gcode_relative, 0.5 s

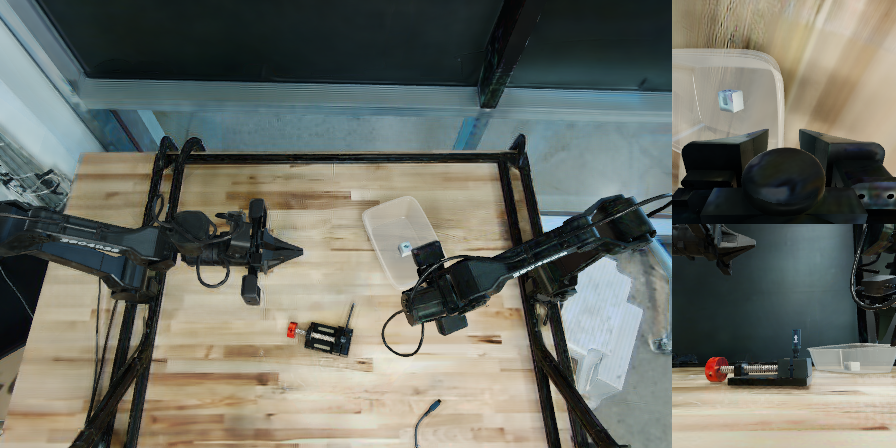R 268 1 74, 14 -40 -91, -33 85 -42, 29. Camera 468 304 1028, 0 -43 -90, -100 0 0

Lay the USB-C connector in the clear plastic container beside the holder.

G91 G1 X-2.2 Y63.6 Z-0.3 A6.3 B3.6 C5.7 S29.6
